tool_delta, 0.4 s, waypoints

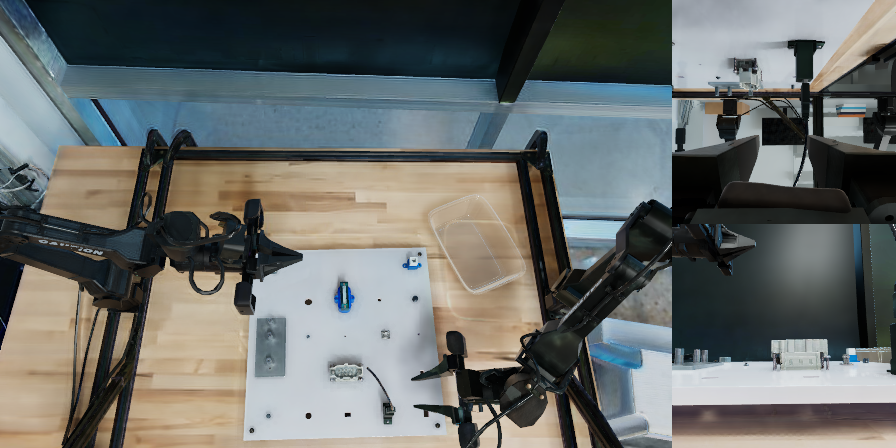R 150 912 107, -93 36 -3, 3 -1 -100, 40. Camera 1044, 0 90 43, 100 -1 0

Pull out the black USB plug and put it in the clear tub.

R524522531501508499494
